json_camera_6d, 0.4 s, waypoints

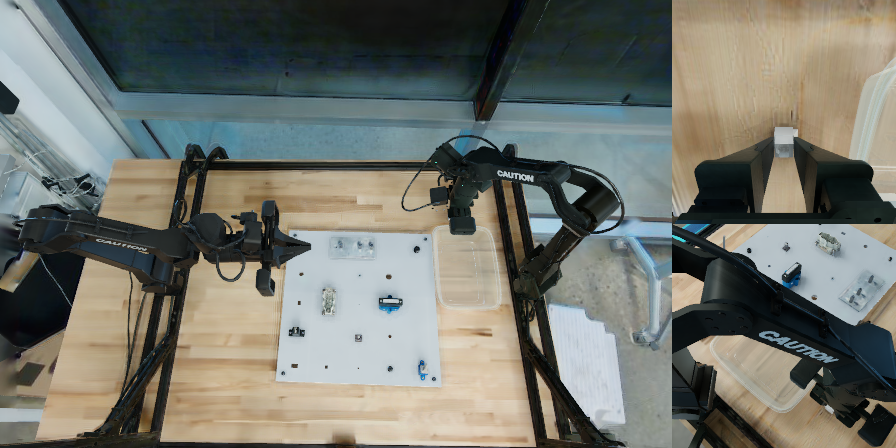R 323 -30 1124, 2 43 90, -2 90 -43, 18. Camera 1038, -1 -42 -91
{"arm": {"position": [0.323, -0.030, 1.124], "rotation": [1.000, 0.009, -0.025, -0.019, 0.905, -0.426], "gripper": 0.018}}

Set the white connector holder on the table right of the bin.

{"arm": {"position": [0.323, -0.030, 1.124], "rotation": [1.000, 0.008, -0.025, -0.018, 0.905, -0.424], "gripper": 0.033}}
